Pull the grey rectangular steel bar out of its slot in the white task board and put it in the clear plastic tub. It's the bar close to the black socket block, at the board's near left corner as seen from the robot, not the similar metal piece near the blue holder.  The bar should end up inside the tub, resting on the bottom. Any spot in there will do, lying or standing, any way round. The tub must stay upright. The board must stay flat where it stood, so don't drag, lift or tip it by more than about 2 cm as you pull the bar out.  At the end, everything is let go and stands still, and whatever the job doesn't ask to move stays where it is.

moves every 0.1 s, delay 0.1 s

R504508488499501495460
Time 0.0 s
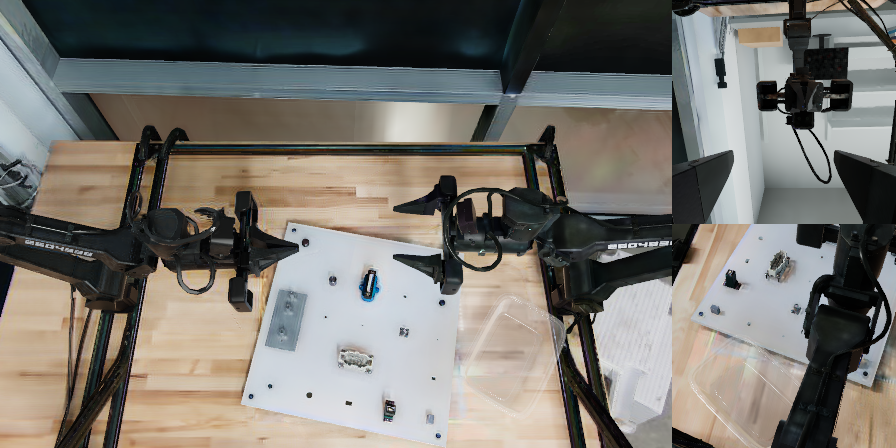C565 R524682333400504505495495400080

R508516475499501489460
R507515479499501490472
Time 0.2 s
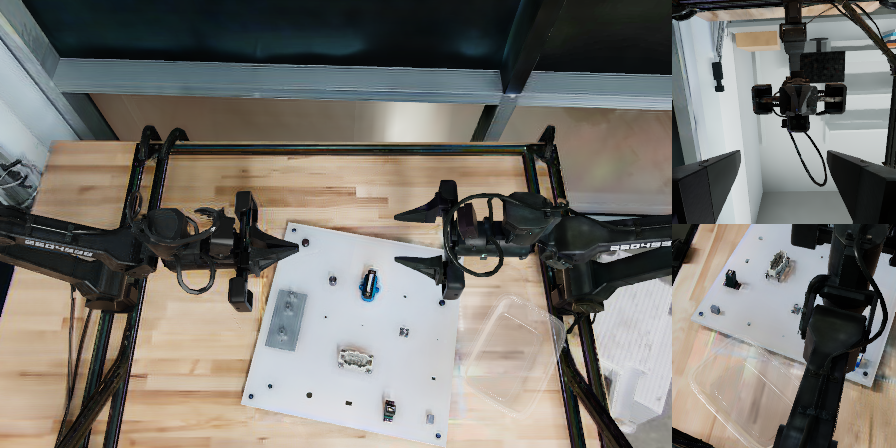C565 R524683329400509504495495400059

R507514480499501490491
R508517475499501489500
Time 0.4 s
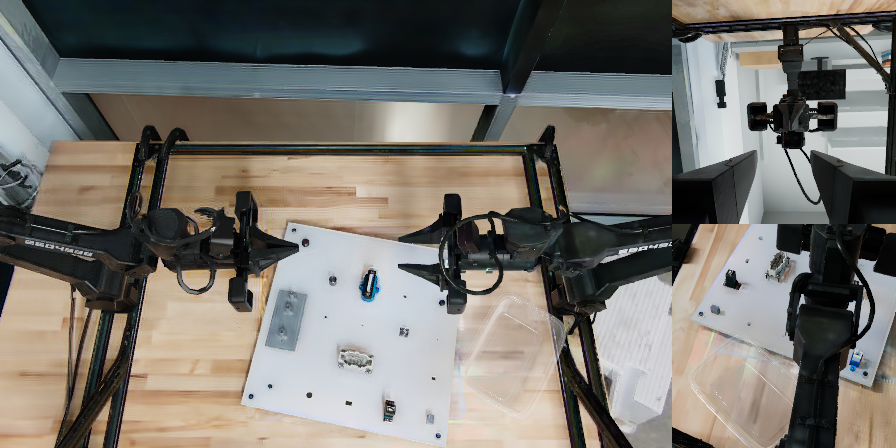C565 R526687325401516505494494400041

R510521470499502486500
R510521471499502487500
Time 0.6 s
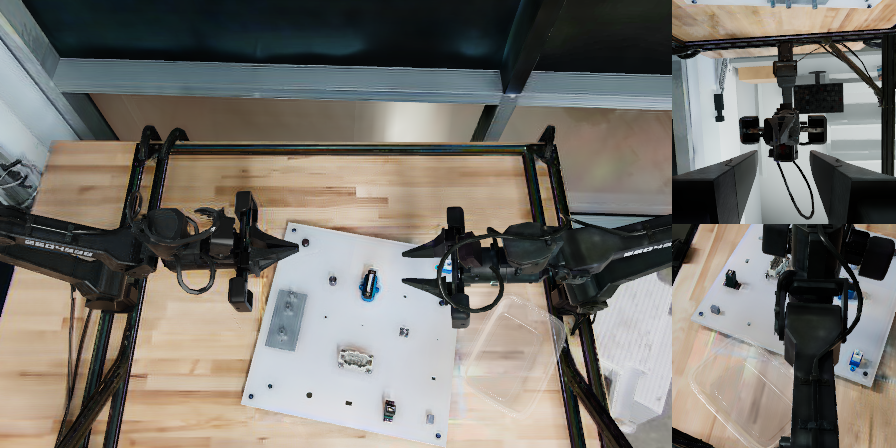C565 R527689321403522505493494400041

R510522472499502487500
R510522472499501486500
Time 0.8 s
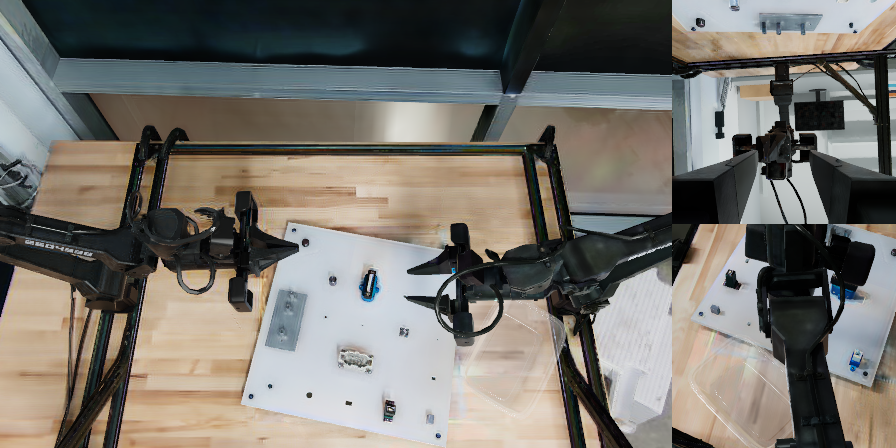C565 R529693315405531506491494401041

R509522472499501486500
R509523472499502486500
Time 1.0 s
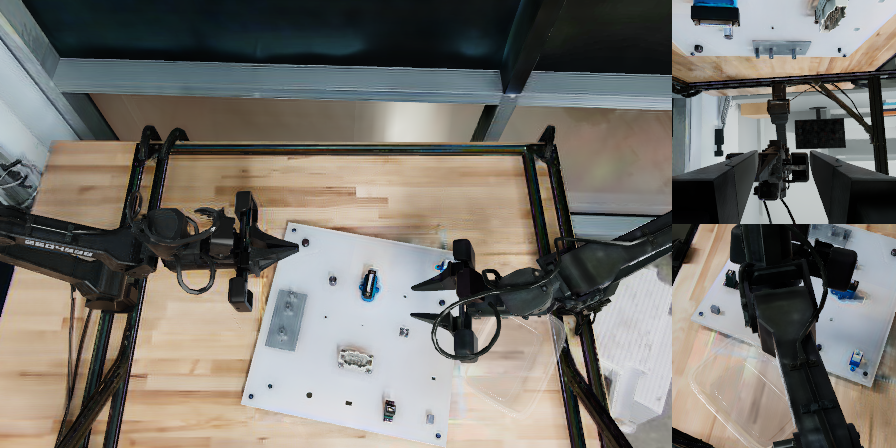C565 R532699308410542507490495401041

R510524472499502487500
R510524472498502487500
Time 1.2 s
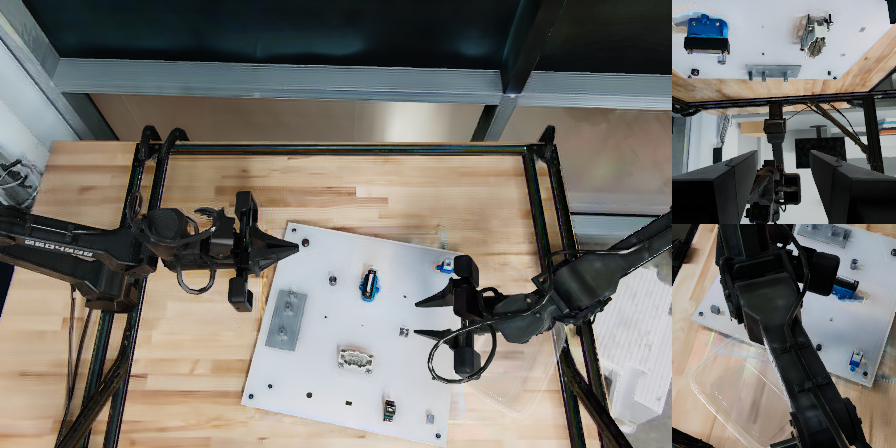C565 R534704302414551508488495401041

R509524473498502487500
R509524473499501486500
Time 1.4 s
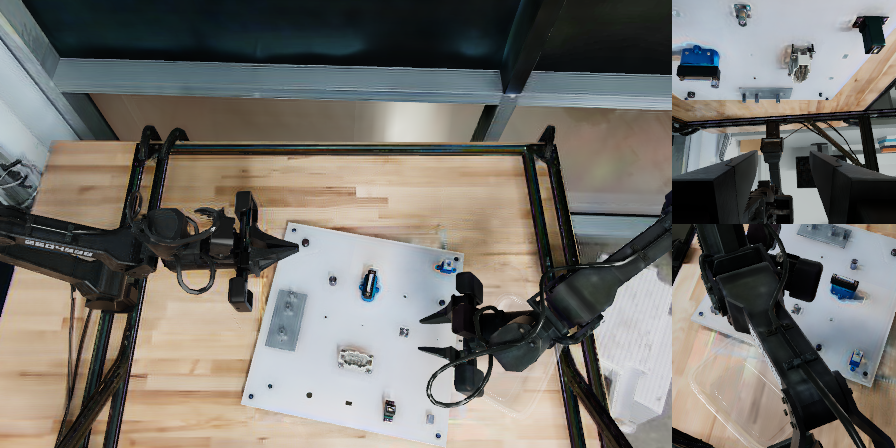C565 R536709296419559508487495401041

R509524473499501486500
R510524473499501487500
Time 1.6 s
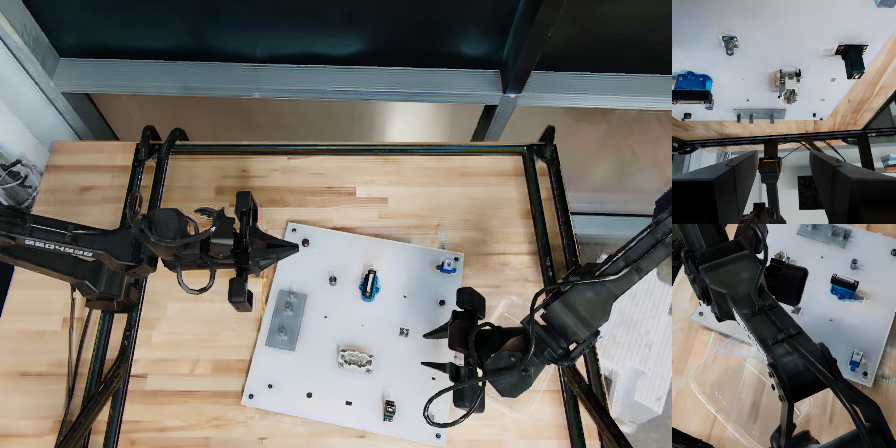C565 R537714291425566509485496401041

R510525473499501487500
R509525474498502486500
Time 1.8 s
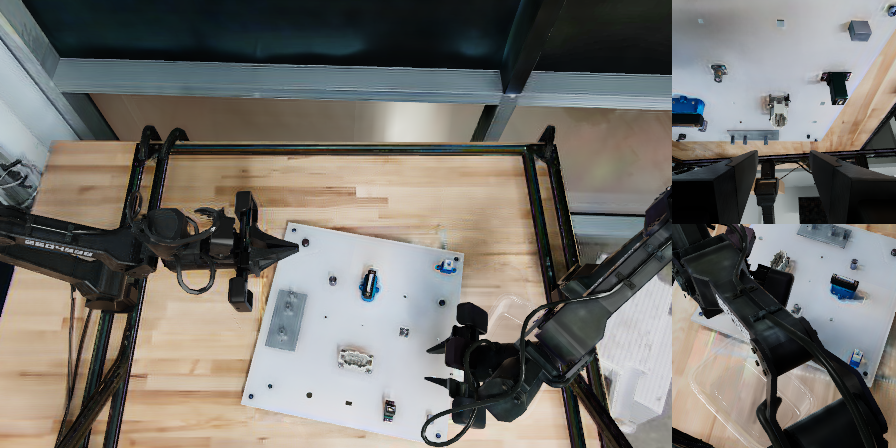C565 R539718287430571509484497401041

R509526473498502486500
R509524476499501487500
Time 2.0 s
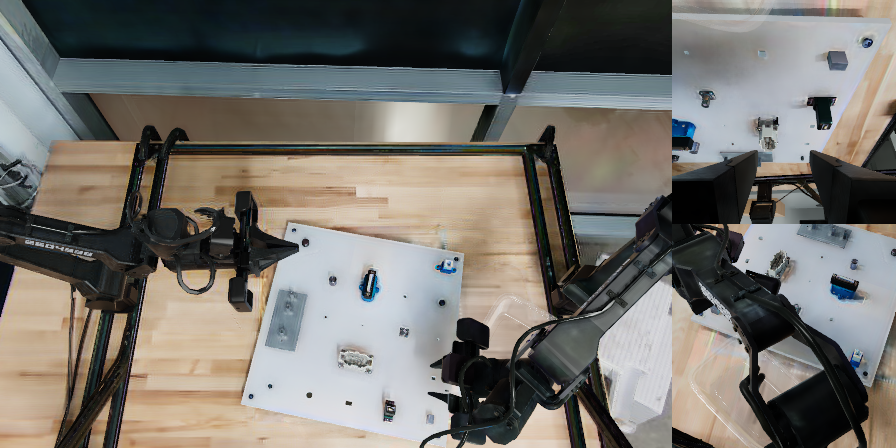C565 R541724281440579509482497402041

R506515484500500492500
R504512488499500494500
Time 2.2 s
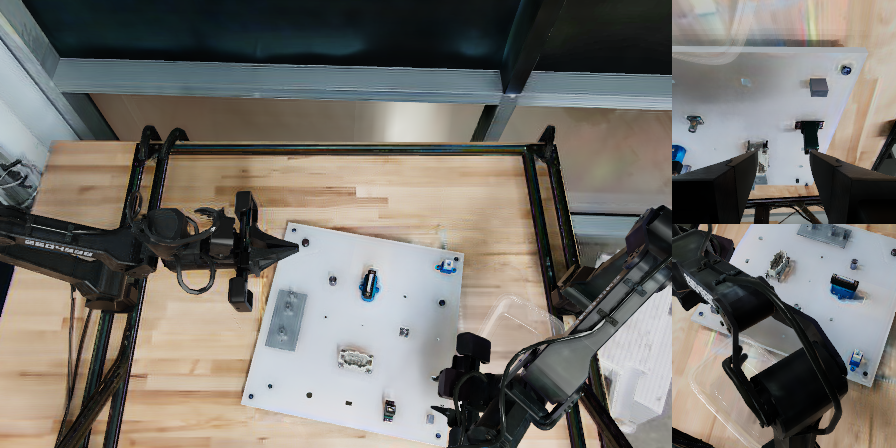C565 R543729276446584509481498402041

R504513488499501494500
R505513488499501494500
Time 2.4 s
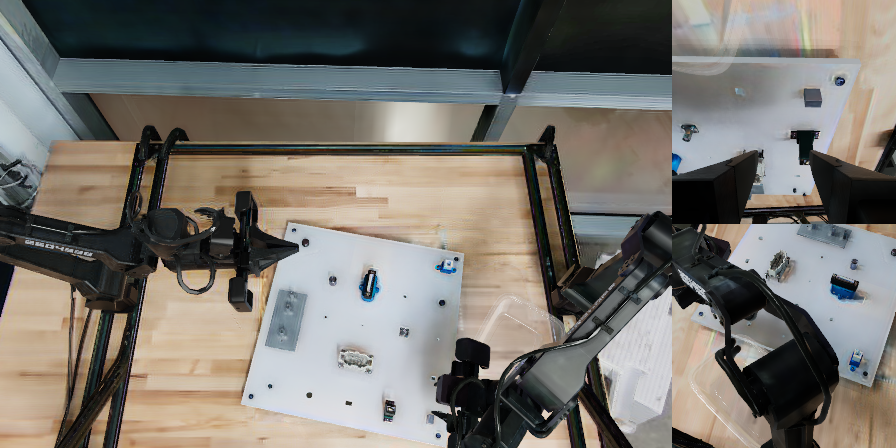C565 R544731274450586509481499402041

R504510490500500495500
R502507492500500496500
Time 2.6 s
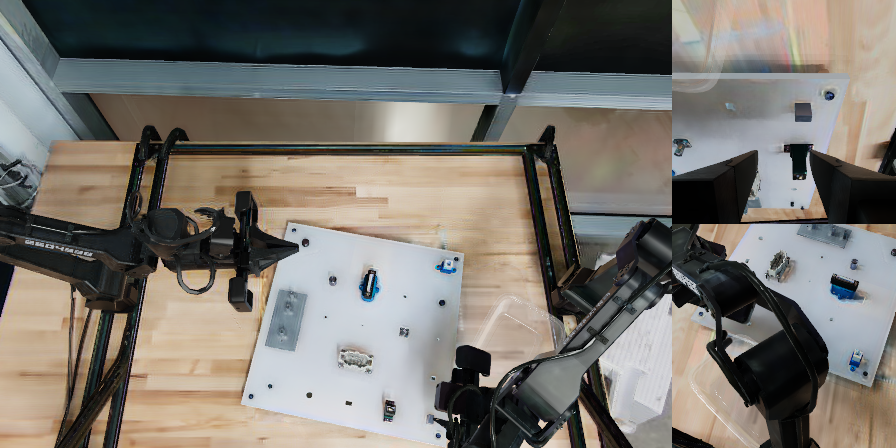C565 R545734272453588509480499402041

R502506494500500496500
R502505495
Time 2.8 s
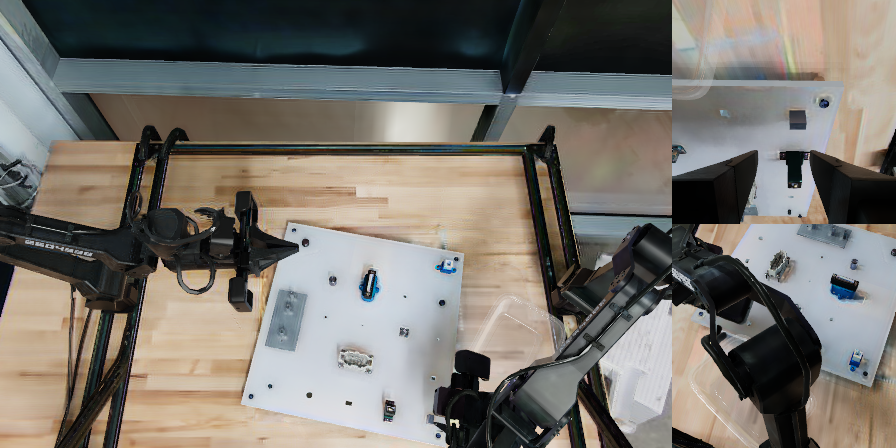C565 R545735271456589509480500402041

R502505495500500498500
R502504495500501498500
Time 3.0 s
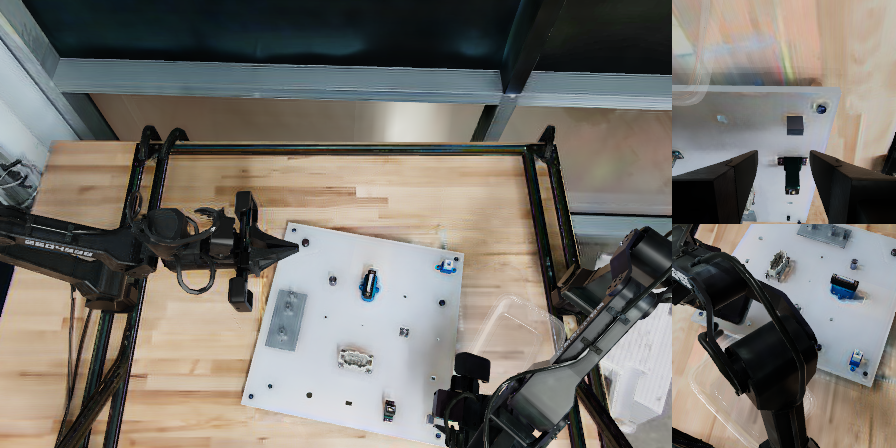C565 R546736270457590509480500402041

R502504496500500497500
R502504496
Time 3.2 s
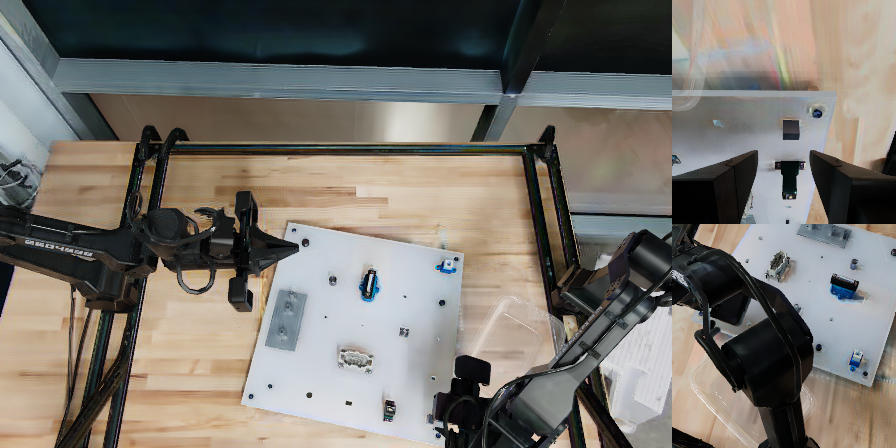C565 R546737269458591509479500402041

R501503497
hold
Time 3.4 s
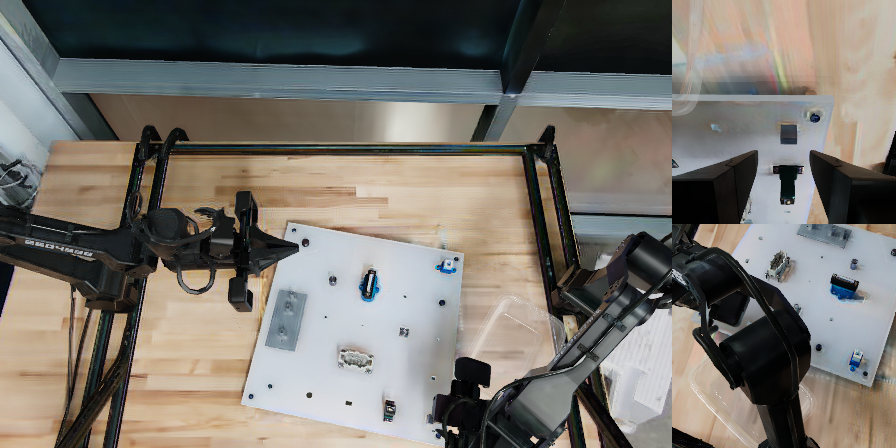C565 R546738268460591509479500402041

hold
hold
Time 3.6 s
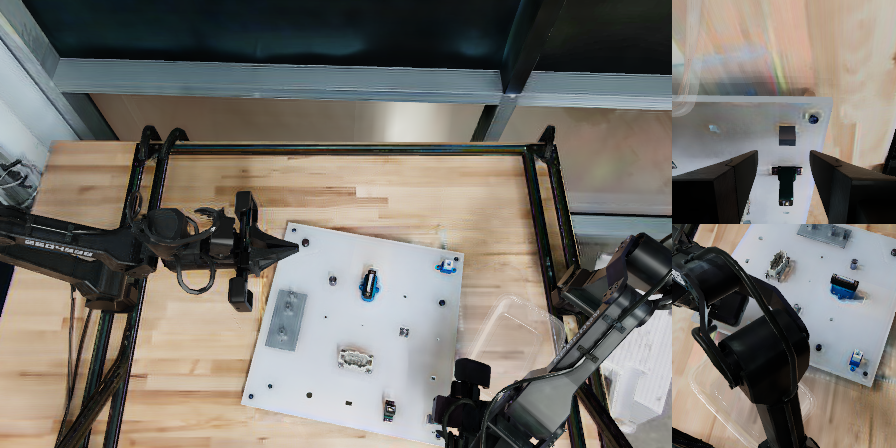C565 R546738268460591509479500402041

hold
R495510501500501499500
R491520502
R491521502
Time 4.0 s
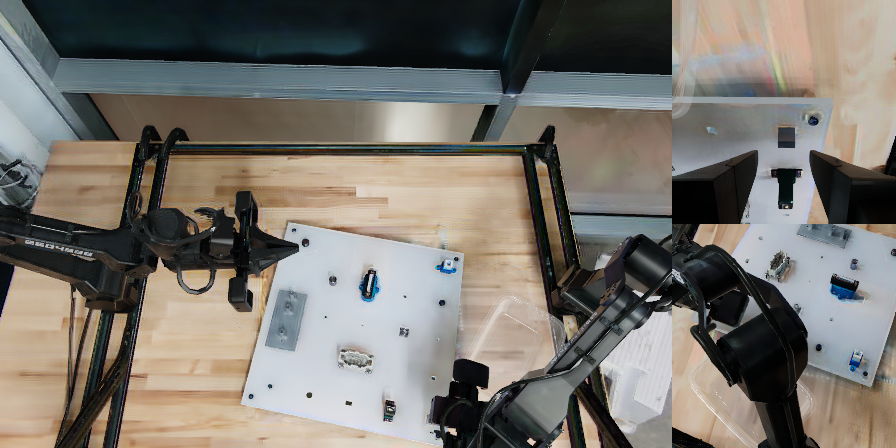C565 R546739268460591509479500402041

R494517501
R497511501
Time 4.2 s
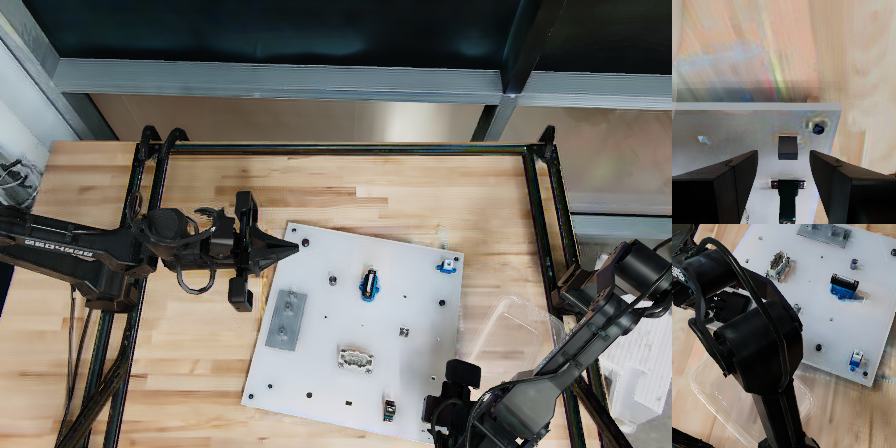C565 R544744269461591509478500402041

R499507500
R501503500500499500460
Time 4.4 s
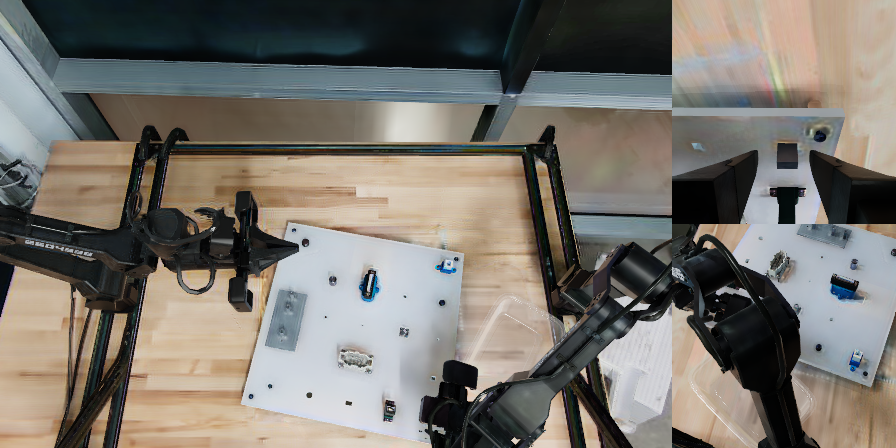C565 R543746269461591509478500402041

R501501500500499500460
R500500500500500500473
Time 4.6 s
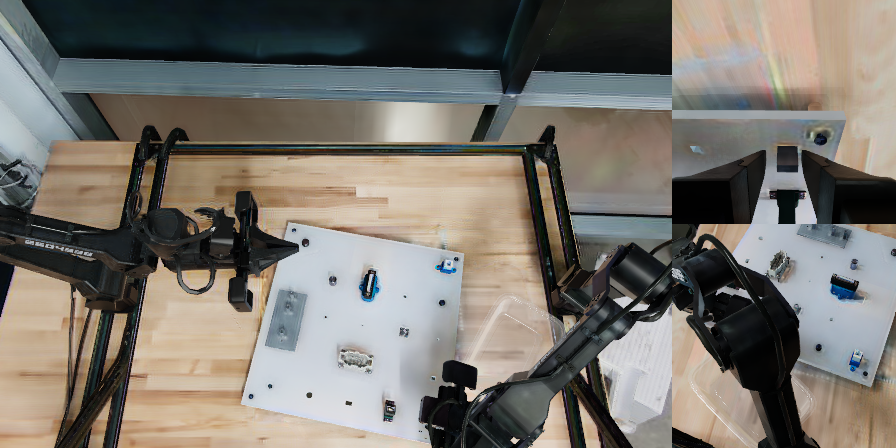C565 R543747268460591509479500402022

R500500501500500500485
R501501501500500500485
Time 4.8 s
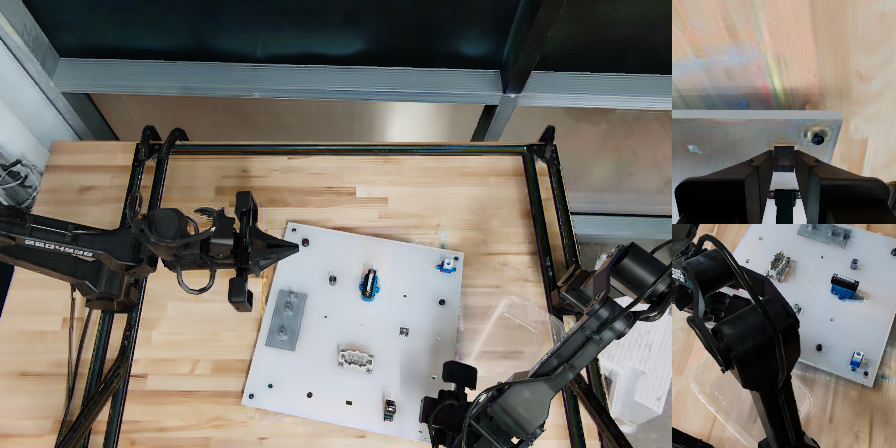C565 R543747268460591508479500402016

R501501501500500500486
R500494500
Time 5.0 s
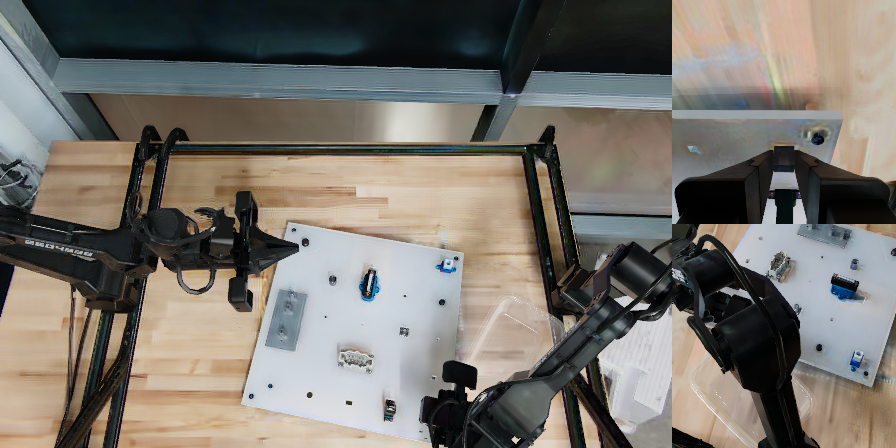C565 R543747268460591508479500402016

R500487500
R500476500
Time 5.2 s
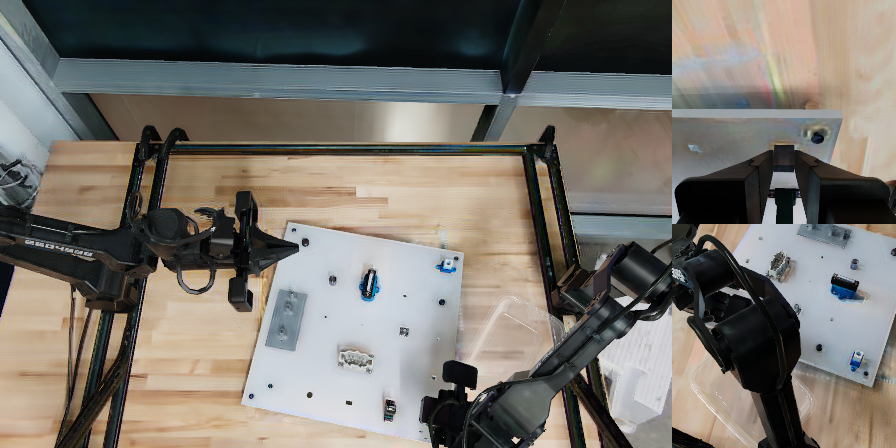C565 R543746268460591508479500402016

R500468500
R503462501
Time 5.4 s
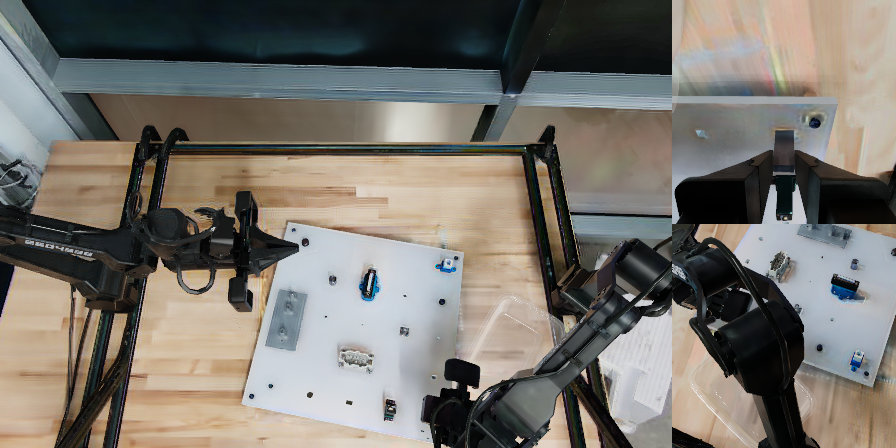C565 R543741269461592509479500402016

R506460503
R504475503
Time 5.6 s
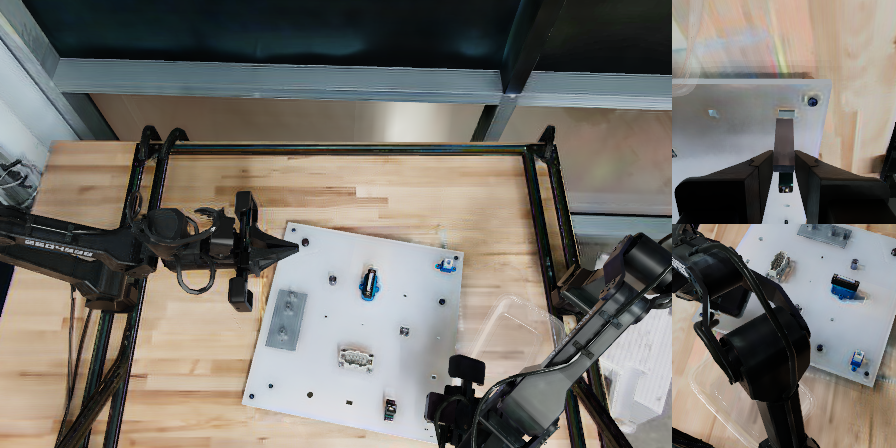C565 R544733269461592509479500402016

R501490500
hold
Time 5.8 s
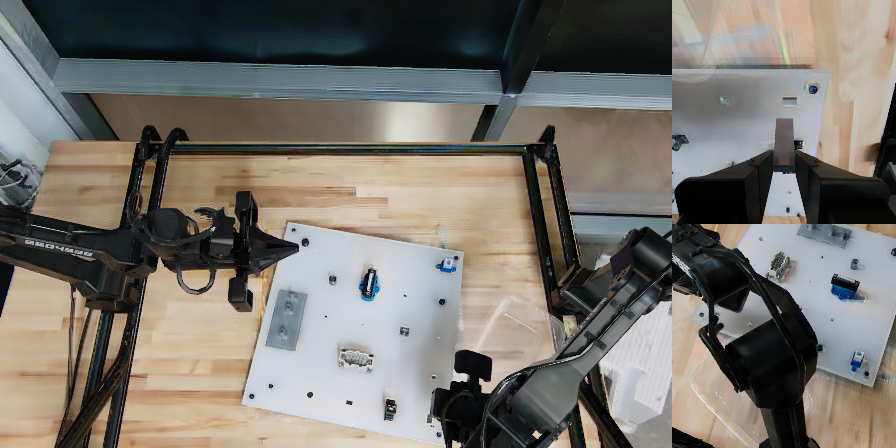C565 R545729270461592509479500402016

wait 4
R511497507
R523495515
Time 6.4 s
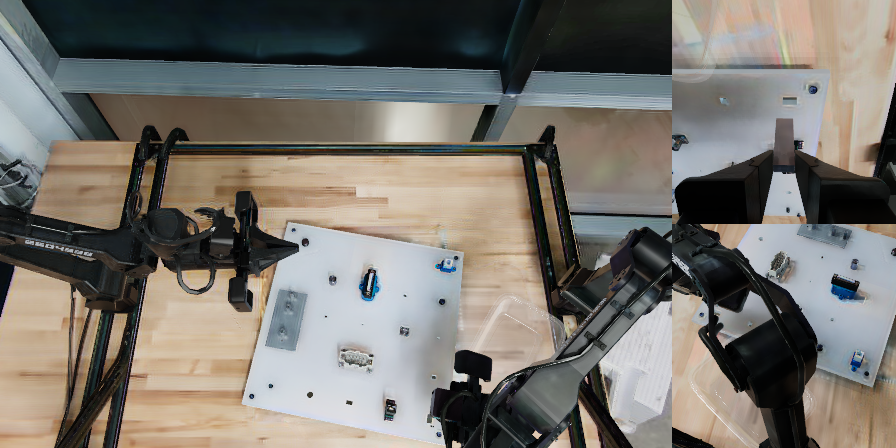C565 R545729270460591509479500402016

R530496520
R532496520
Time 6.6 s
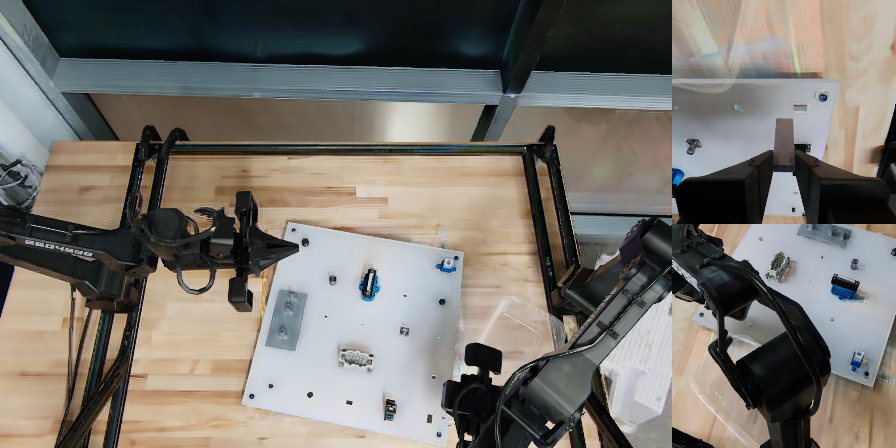C565 R550728273460591508479500402016

R528497517
R528498517
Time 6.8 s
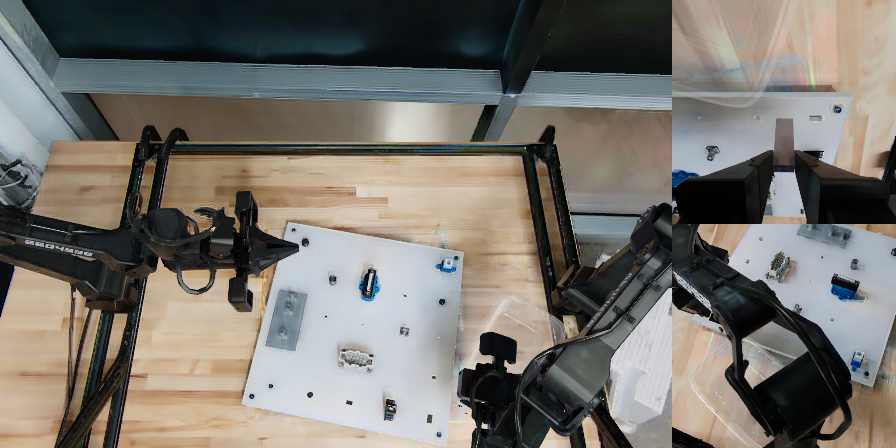C565 R556727277460591508479500402016

R530499519
R528501519
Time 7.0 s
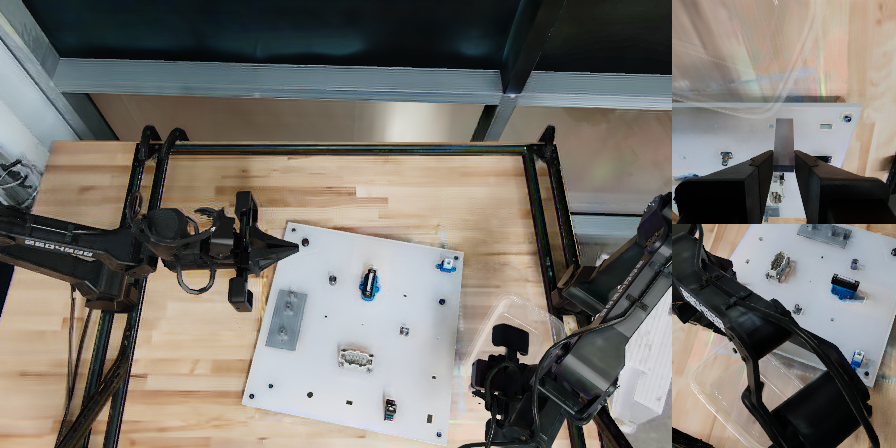C565 R562726280460591508479500402016

R527506518
R528511518
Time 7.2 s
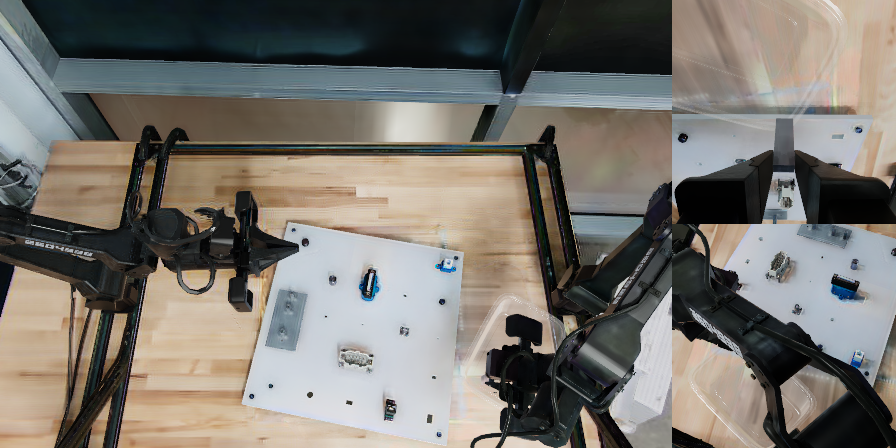C565 R568726284460591508479500402016

R526512516
R519519512
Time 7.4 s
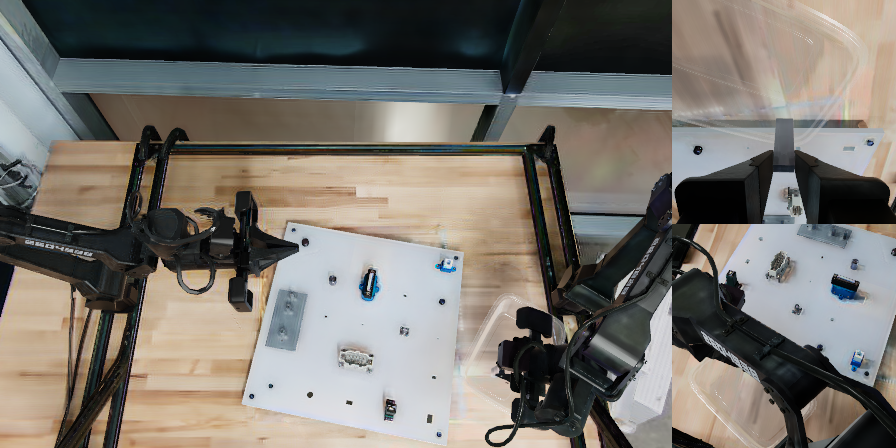C565 R572728287460591508479500402016

R513524508
R510525507
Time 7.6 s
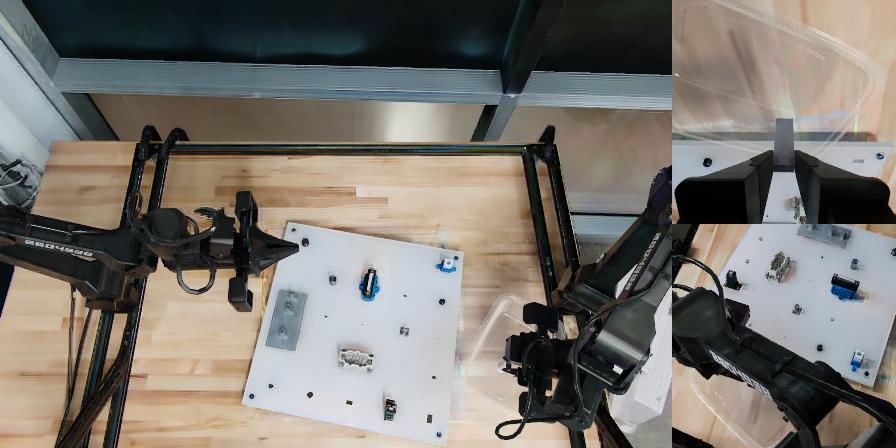C565 R577732290460591509479500402016

R507518505
R504515503
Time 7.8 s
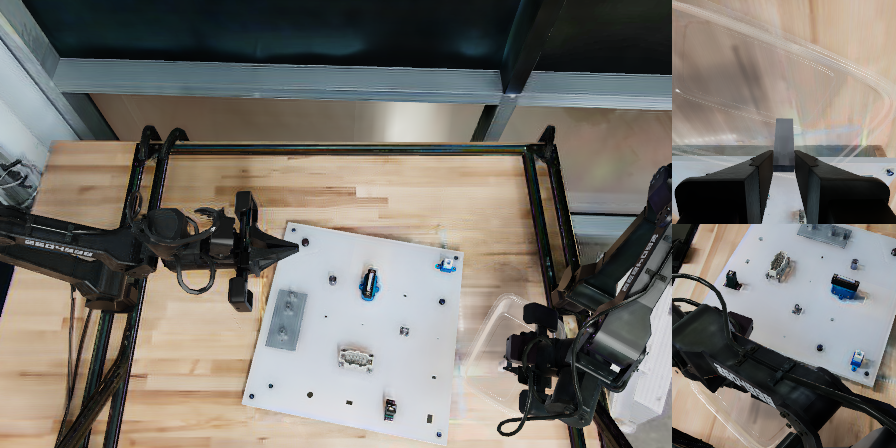C565 R579737291460591509479500402016

R502514501
R501512500
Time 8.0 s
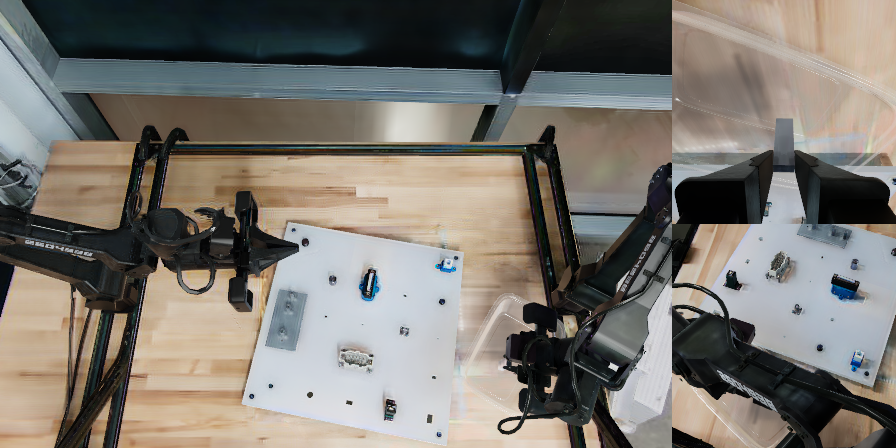C565 R579740292460591508479500402016

R501510500
R500508500
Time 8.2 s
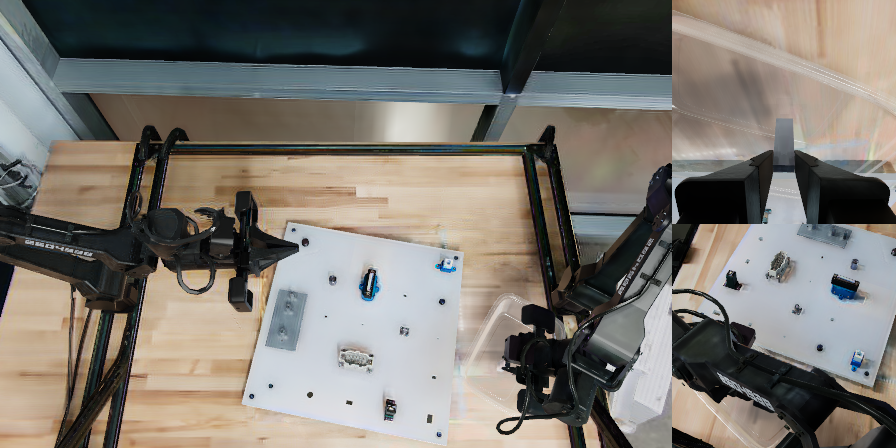C565 R579742292460591508479500402016

R500507501
R500505501
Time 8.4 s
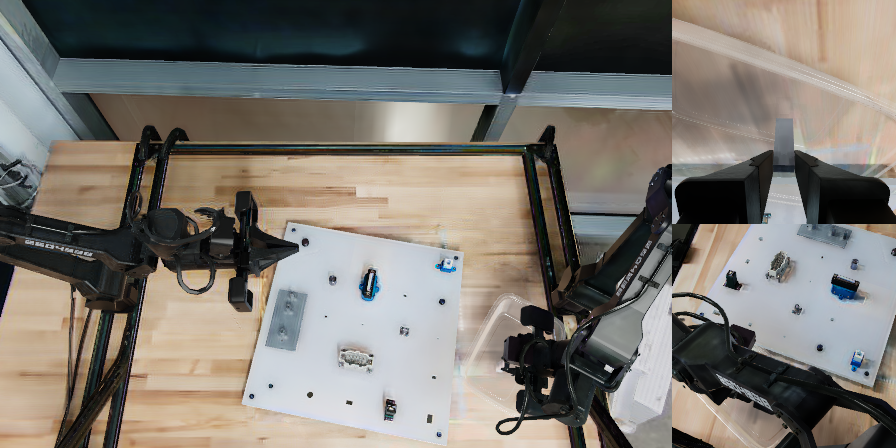C565 R579743292460591508479500402016

R501505500
R501506500
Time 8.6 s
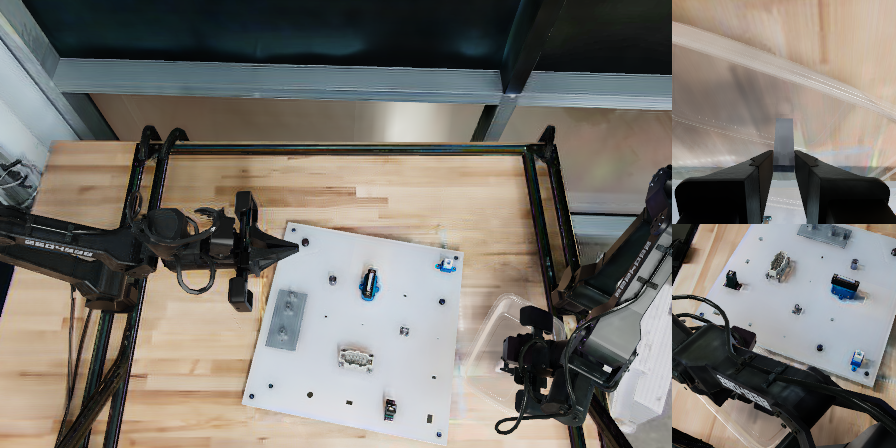C565 R579744292460591508479500402016

R500506500
R500503500
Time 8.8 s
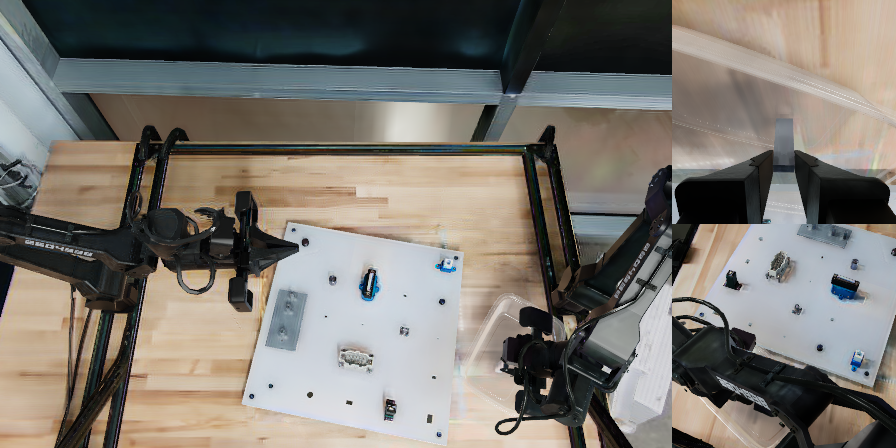C565 R580745292460591508479500402016

hold
hold
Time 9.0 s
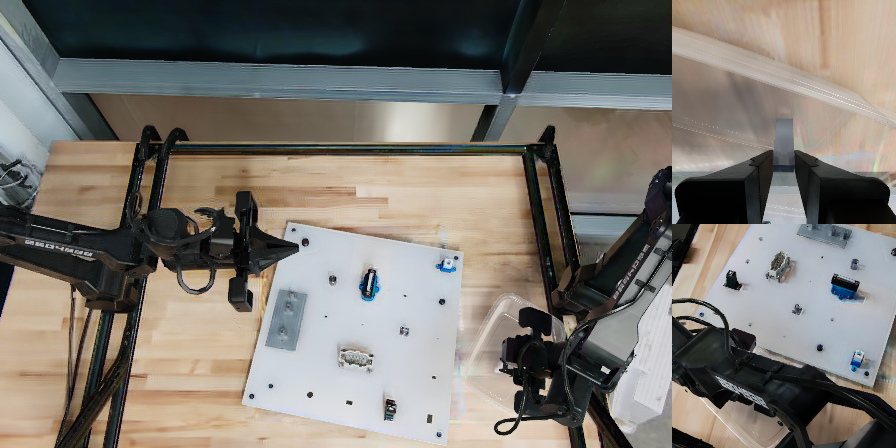C565 R579746292460591508479500402016

hold
R500500501500500500521
R500500501500499500521
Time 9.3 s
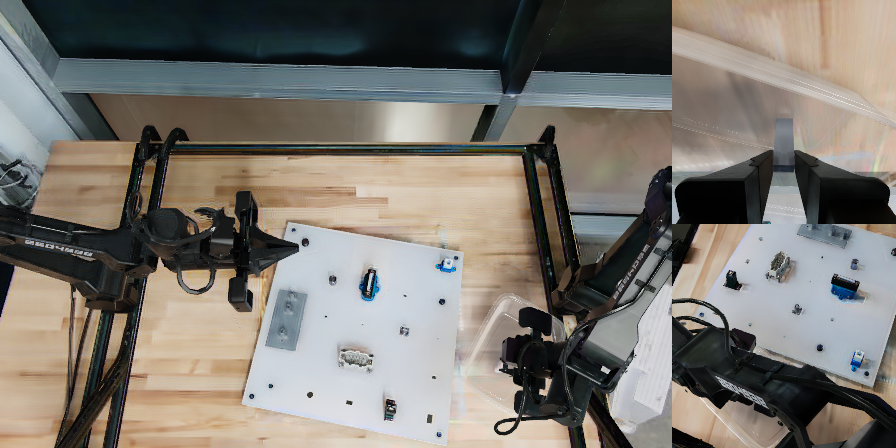C565 R579746292460591508479500402016

R500490500500499500518
R500480500
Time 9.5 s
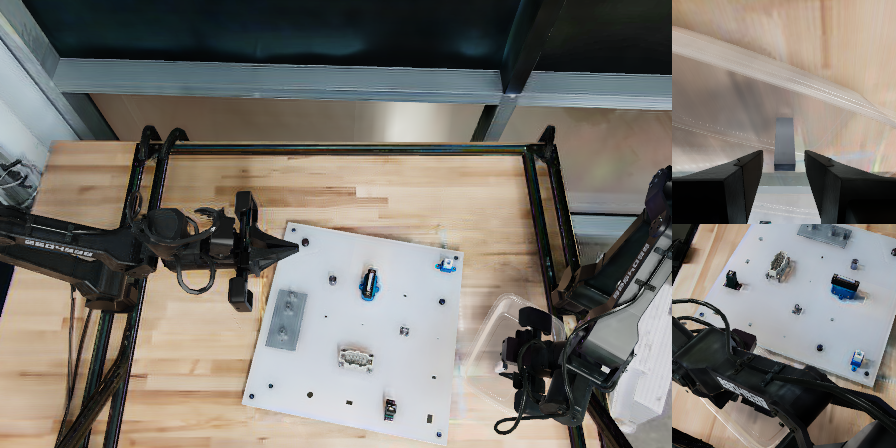C565 R579745292460591508479499402034

R500468499
R500463501
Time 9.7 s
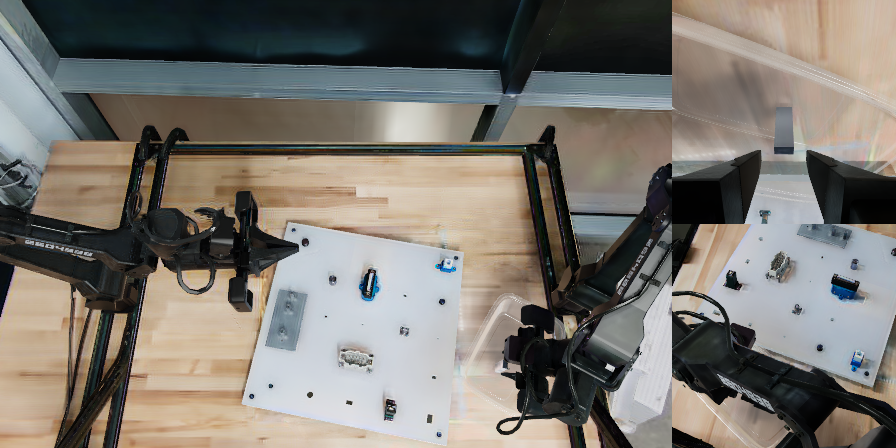C565 R579742292460591508480500402035

R500459500
R500459500
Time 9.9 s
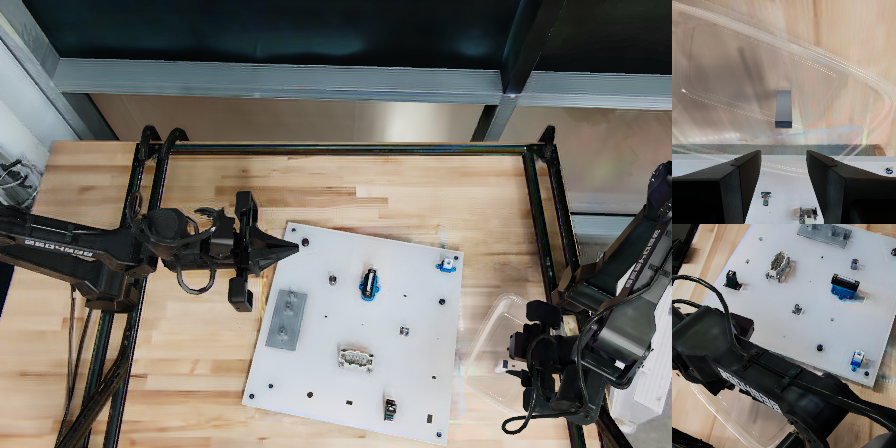C565 R579733292460591508480500402036

R500476500
R500492500
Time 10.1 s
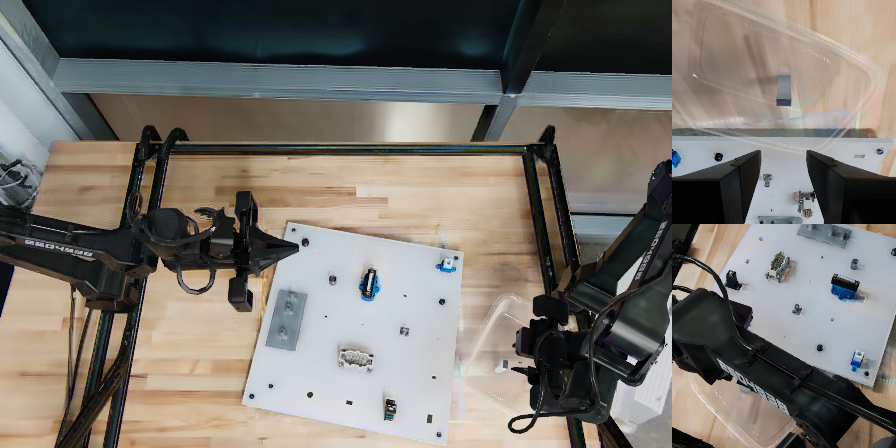C565 R579726292460591508480500402036

R500500500
hold
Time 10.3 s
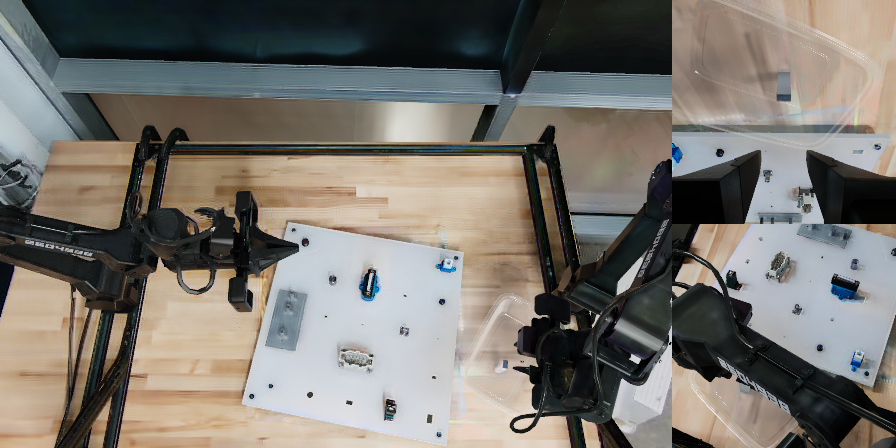C565 R579725292460591508480500402036

hold
hold
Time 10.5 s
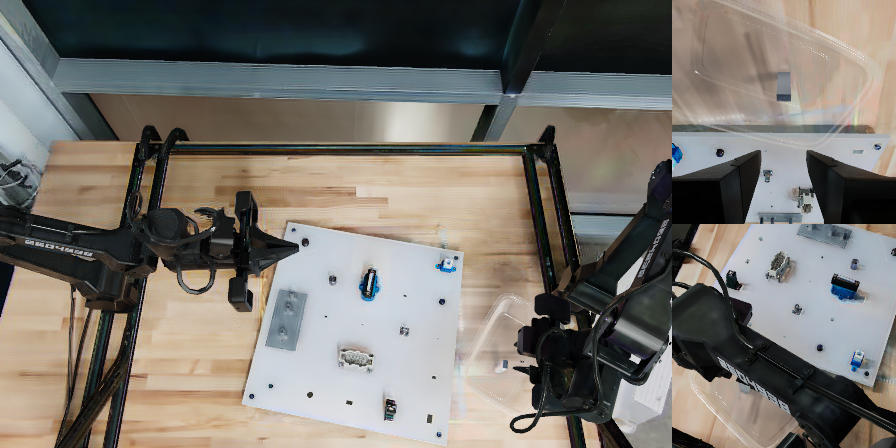C565 R579725292460591508480500402036

hold
hold
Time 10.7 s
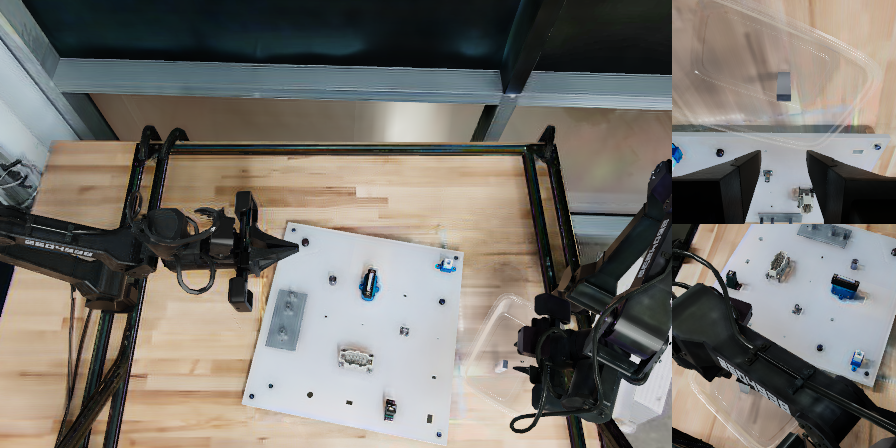C565 R579725292460591508480500402036

hold
hold
